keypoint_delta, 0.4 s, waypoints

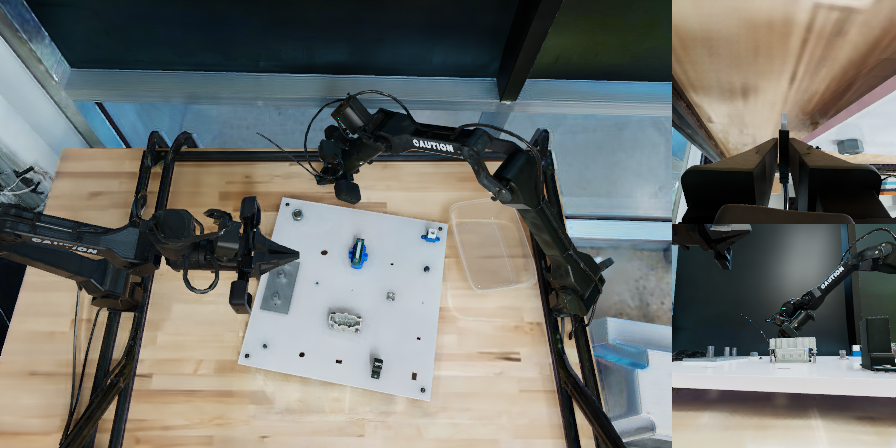R -46 970 580, -68 72 -12, 14 -2 -99, 8. Camera 1020, -1 90 43, 100 1 0

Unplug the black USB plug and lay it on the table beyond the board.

R468523497500499496499500505
